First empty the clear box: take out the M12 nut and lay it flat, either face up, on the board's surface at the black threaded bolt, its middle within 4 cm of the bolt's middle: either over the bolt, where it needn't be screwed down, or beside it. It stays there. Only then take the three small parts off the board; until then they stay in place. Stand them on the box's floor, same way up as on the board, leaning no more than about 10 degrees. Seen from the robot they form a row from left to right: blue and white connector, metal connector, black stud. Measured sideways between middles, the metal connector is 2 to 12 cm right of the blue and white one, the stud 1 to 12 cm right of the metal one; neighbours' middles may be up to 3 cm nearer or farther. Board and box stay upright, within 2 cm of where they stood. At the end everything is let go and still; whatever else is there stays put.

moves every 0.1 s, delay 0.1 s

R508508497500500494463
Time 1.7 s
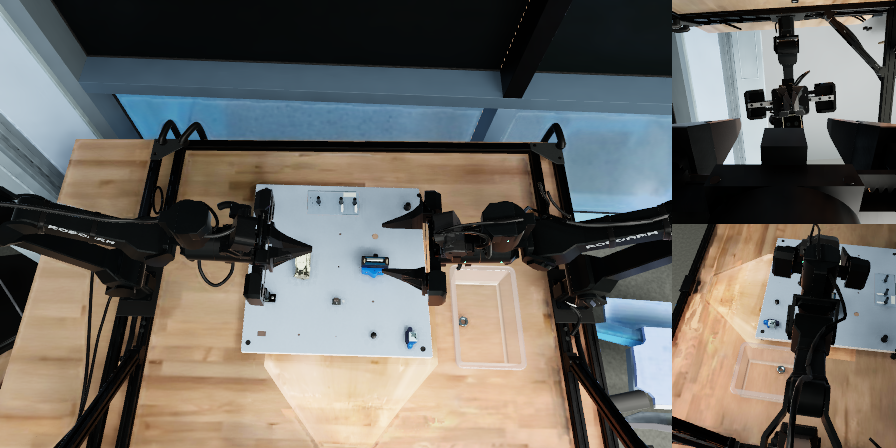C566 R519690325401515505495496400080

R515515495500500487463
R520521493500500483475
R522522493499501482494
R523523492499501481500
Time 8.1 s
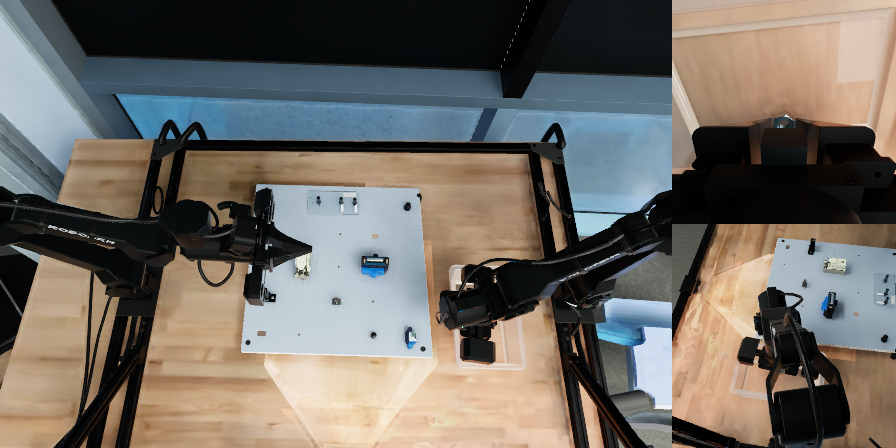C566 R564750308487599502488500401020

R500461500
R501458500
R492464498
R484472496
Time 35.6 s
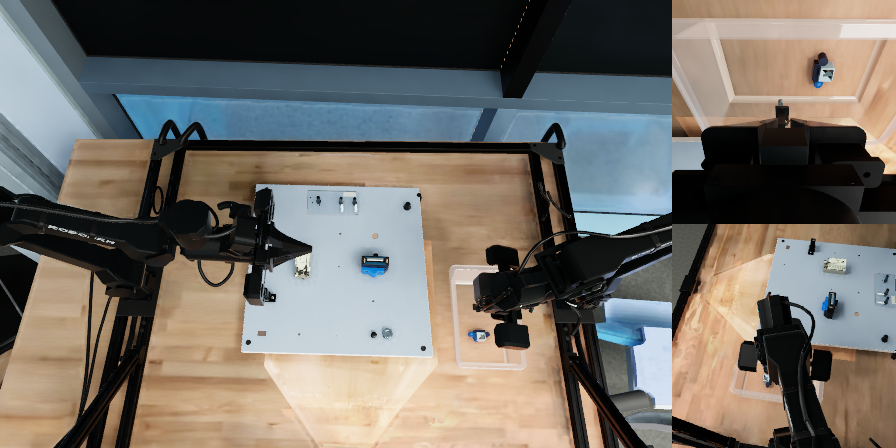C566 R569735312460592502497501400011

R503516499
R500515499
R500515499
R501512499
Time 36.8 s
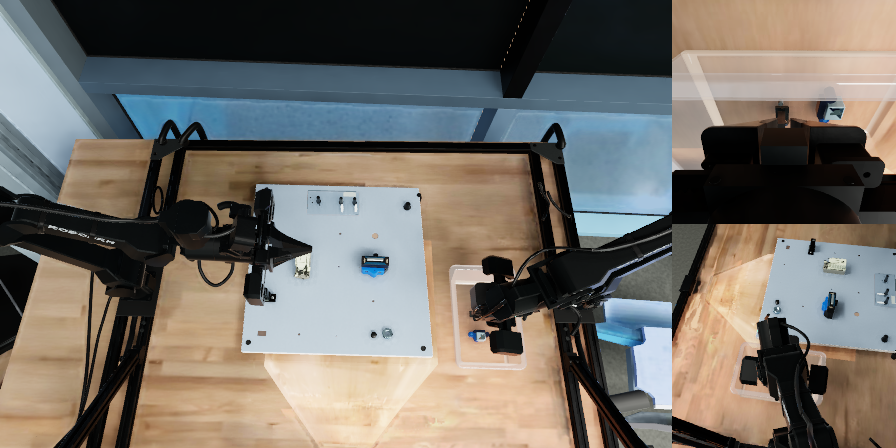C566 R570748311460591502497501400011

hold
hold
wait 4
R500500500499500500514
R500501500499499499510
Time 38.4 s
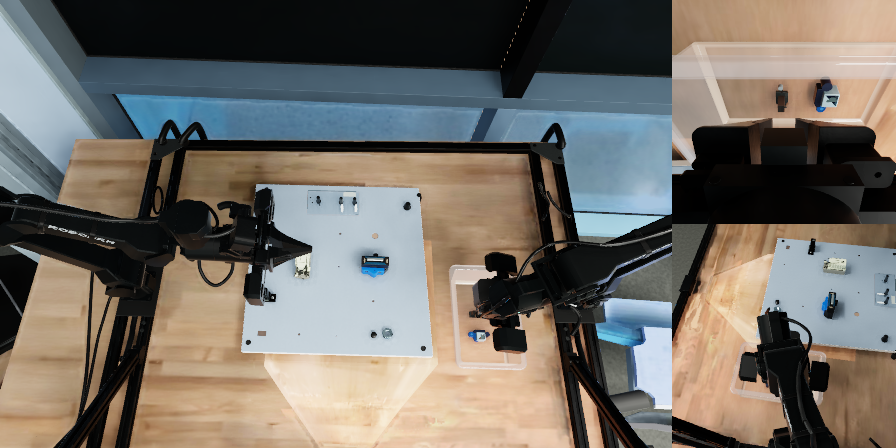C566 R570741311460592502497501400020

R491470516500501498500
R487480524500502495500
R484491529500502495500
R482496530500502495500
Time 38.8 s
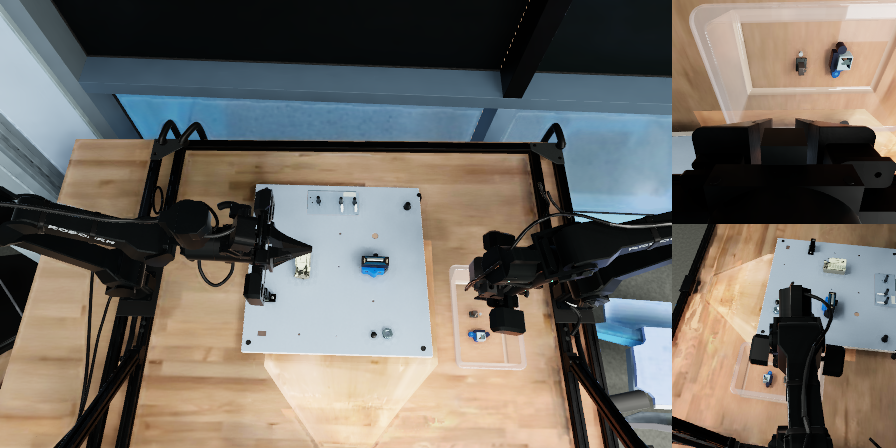C566 R566730320464593502495500400020

R482500531500502495500
R482500531500502495500
R483501531500503495500
R482500530500503495500
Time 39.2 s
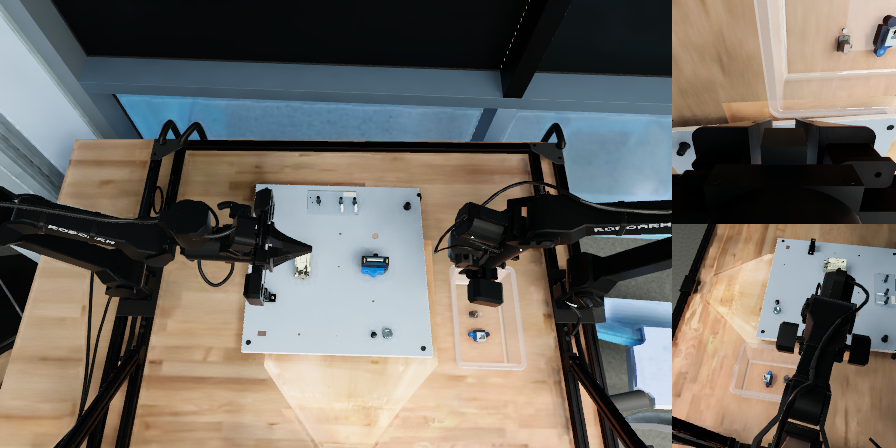C566 R560730331470595503492501400020

R482500531499502495500
R482499531499502495500
R482500531500503495500
R482500530500503495500
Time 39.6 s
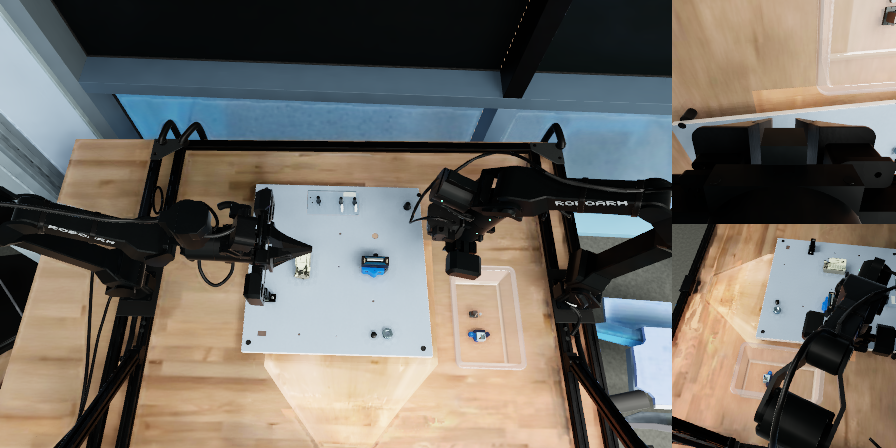C566 R553730345478598503487500401020

R482500531500502496500
R482499531500502496500
R482500530500502495500
R483500530500503495500
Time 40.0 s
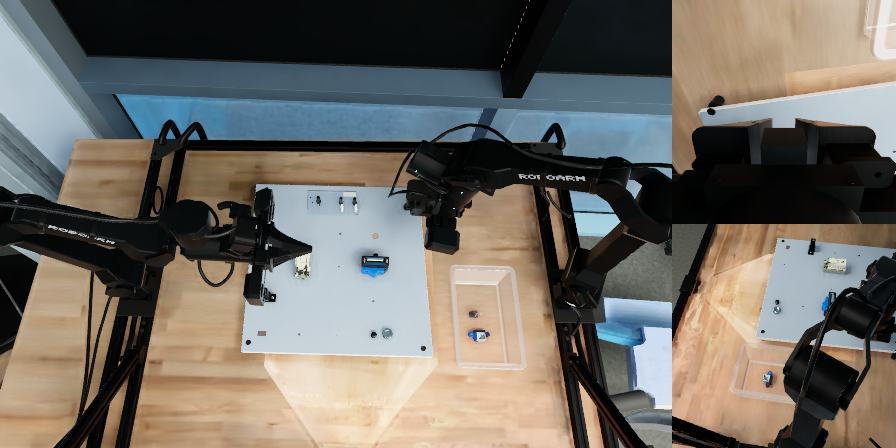C566 R546730358485599503484500401020

R490500519500502497500
R491501516500502497500
R490501516500501496500
R490500518500502496500
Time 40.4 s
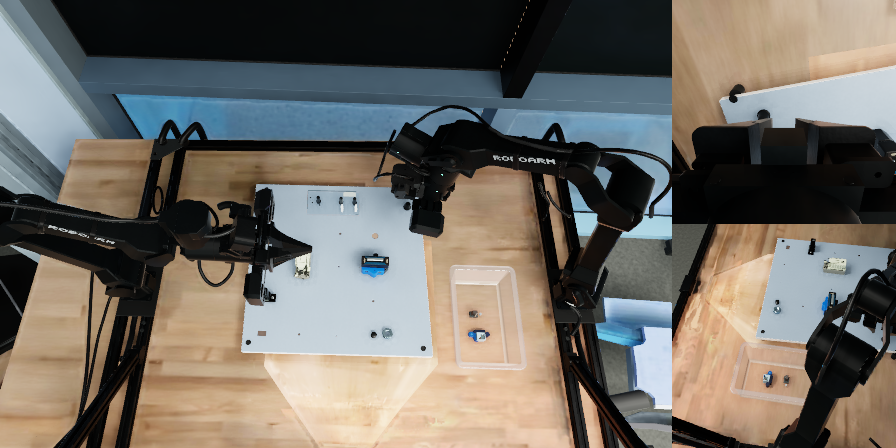C566 R542731366490599502481500402020

R493501512500501497500
R495504507
R496508504
R497508504
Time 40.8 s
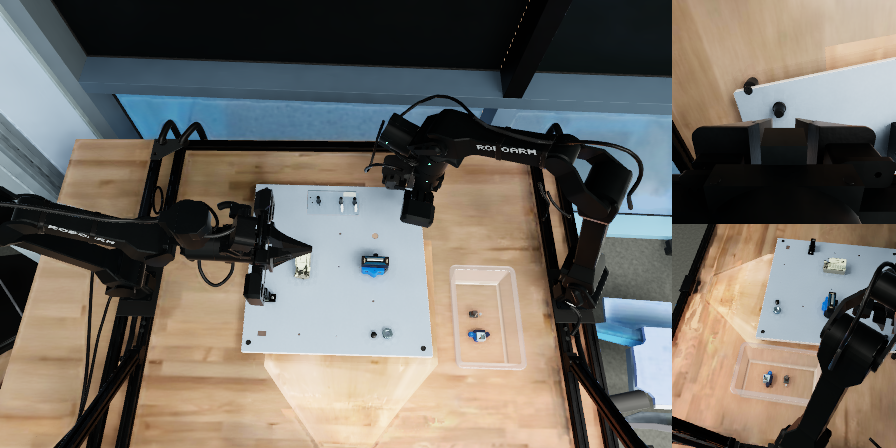C566 R540732369492600502480501402020

R498507503
R498506503
R498506503
R498506503
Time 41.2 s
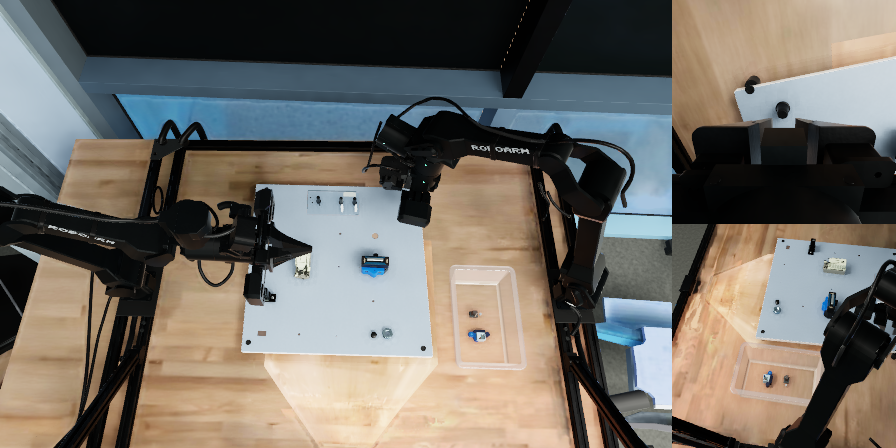C566 R539734371492600503480501402020

R498505502
R499503501
hold
hold
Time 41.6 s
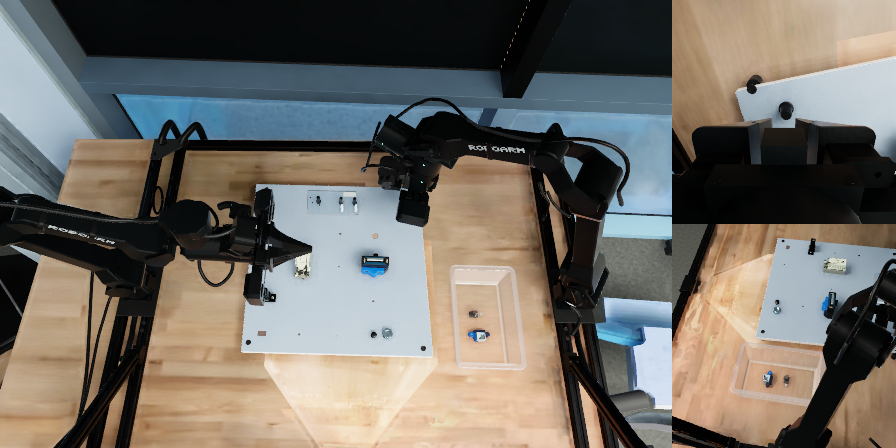C566 R539736372493600503480501402020

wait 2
R500505500500500500510
R499509500500500500510
R499509500500500500507
R500508501
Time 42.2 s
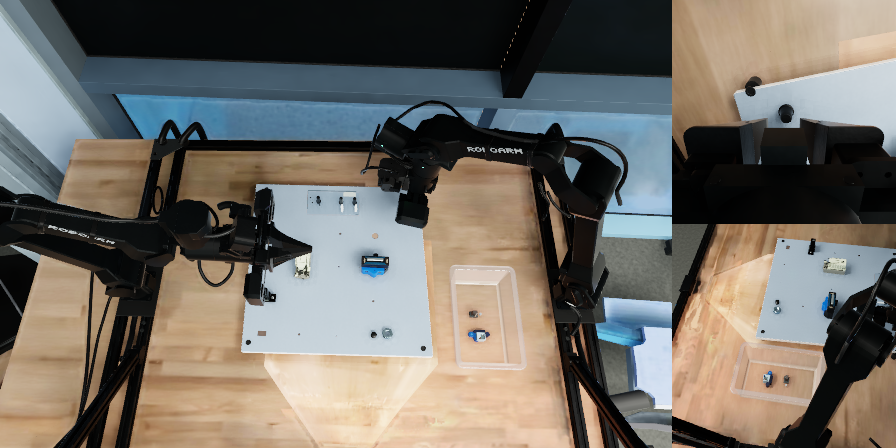C566 R539739372493600502480501402029

R500505500
R500505500
R500505500
R500506500
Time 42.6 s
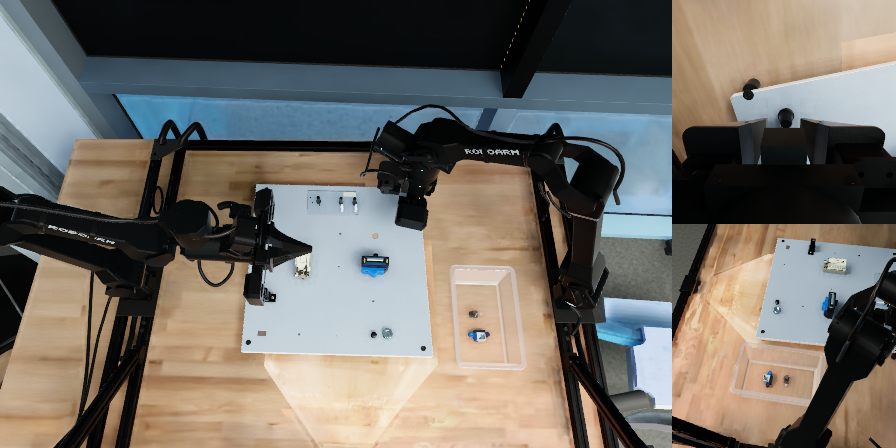C566 R539741372493600502480501402030

R499505500
R499503500
hold
hold
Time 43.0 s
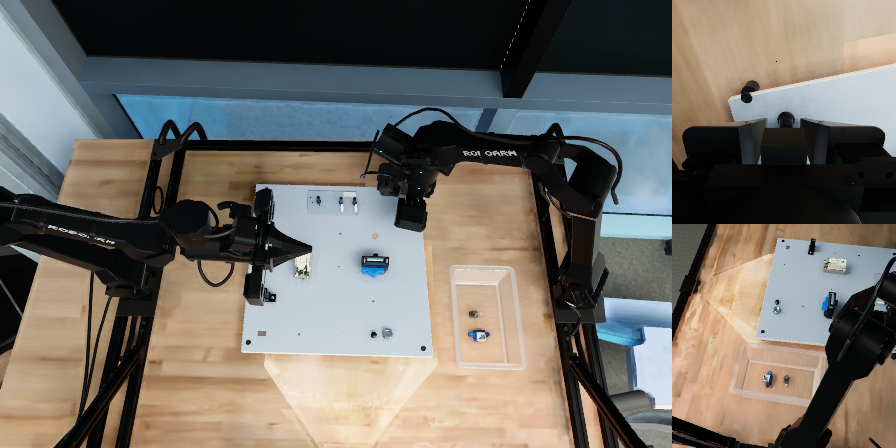C566 R539742372493600502480501402030

hold
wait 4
R500500500500500500471
R500500500500500500471
R500500500499501500482
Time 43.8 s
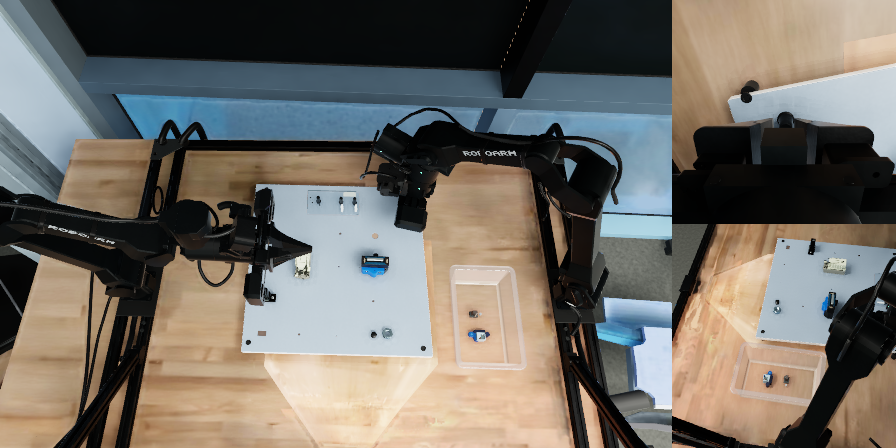C566 R539742371493600502480501402014

R500499501500500500487
R500499501500500500487
R500500501500500500487
hold
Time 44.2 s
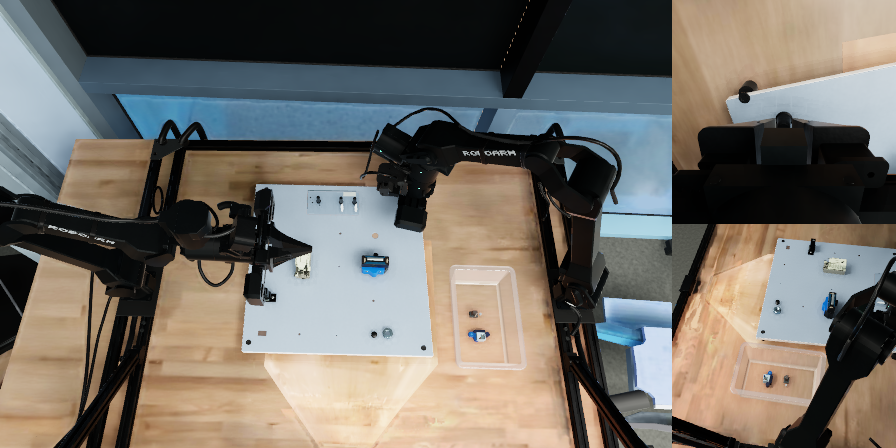C566 R539742371493600502480500402014

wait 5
R501494500
R500486500
R503478495
R507473490
R514481480500498500490
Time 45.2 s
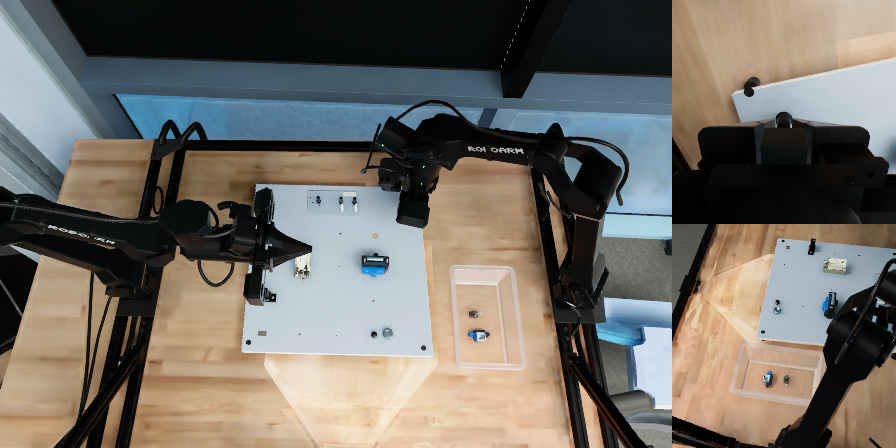C566 R539736371492600502480500402014

R518491473500497500490
R522499469500497499490
R522499469500497499490
R521499469499497500490
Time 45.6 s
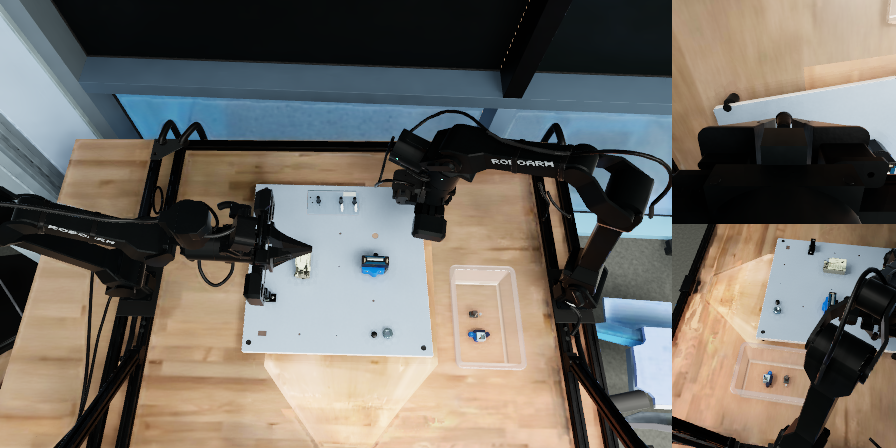C566 R546732360492600502484501401014

R521500470499497500490
R521499470500497500490
R522500469500497499490
R521499469500497500490
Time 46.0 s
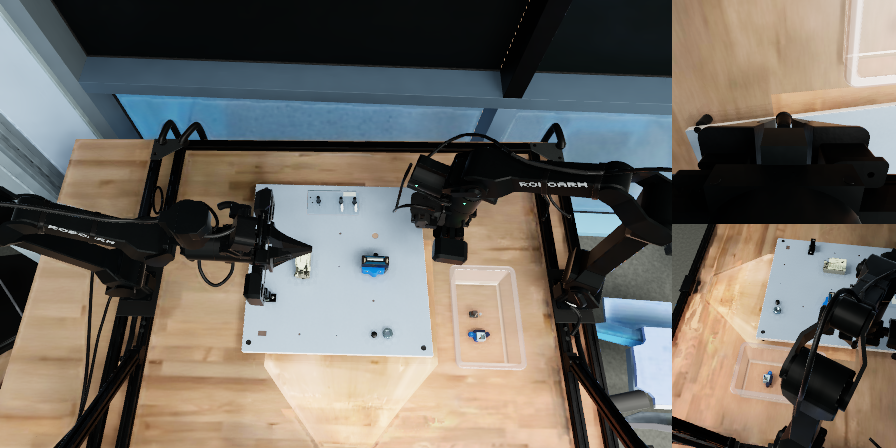C566 R554731346492600501489500401014

R522499470500497500490
R522499470499497500490
R522500469499497499490
R522500469500497499490
